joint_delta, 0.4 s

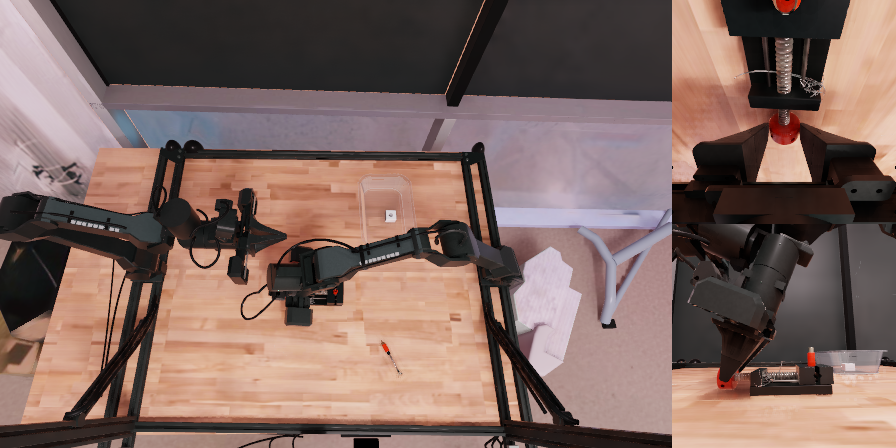R joints 8 134 107 -42 6 7, 531 53 27, 37 -6 -93, 2 100 -6, 32. Camera 463 308 1017, -4 -41 -91, -100 0 5

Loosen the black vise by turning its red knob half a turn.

R431488460546294506480
